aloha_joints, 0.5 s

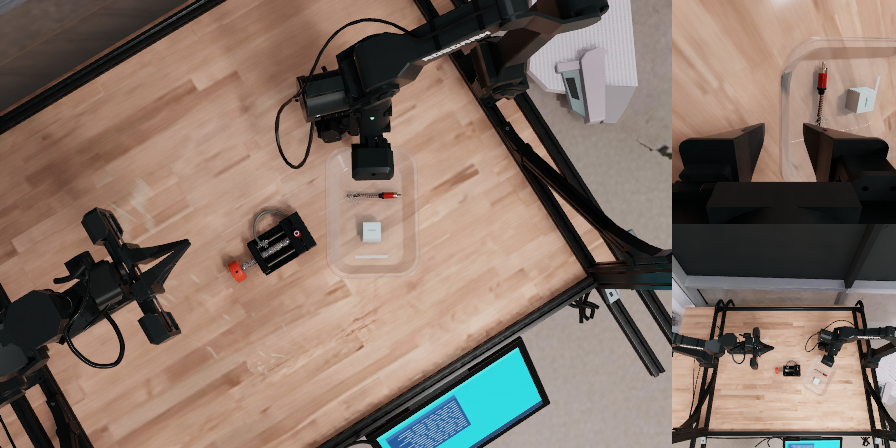R joints -16 83 45 -47 -22 15, 242 -4 55, 18 33 -93, 46 80 38, 35. Camera 400 152 1180, -4 -7 -100, -86 52 0
[-0.285, 1.443, 0.780, -0.827, -0.381, 0.254, 0.44]

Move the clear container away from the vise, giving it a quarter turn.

[-0.268, 1.469, 0.752, -0.768, -0.379, 0.272, 0.00]
